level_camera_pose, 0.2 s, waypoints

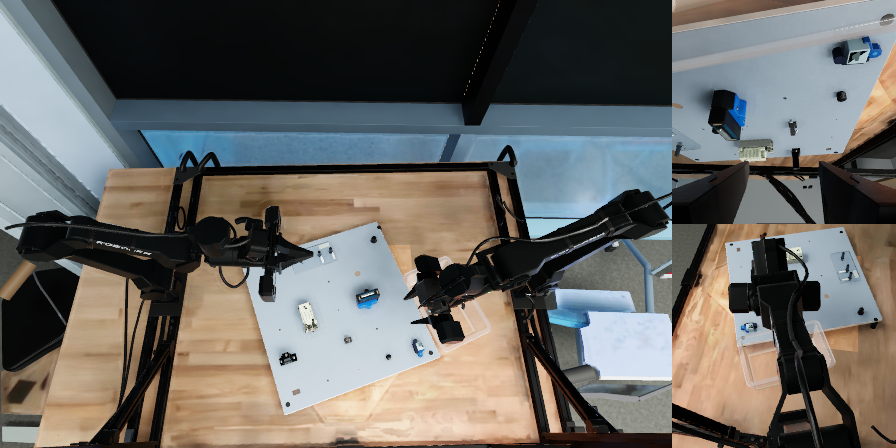R 167 907 238, -67 73 -15, 20 -2 -98, 50. Camera 1047, 0 90 44, 100 0 0
R542727310433573485520498402050

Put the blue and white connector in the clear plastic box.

R545733306443581484523496403050
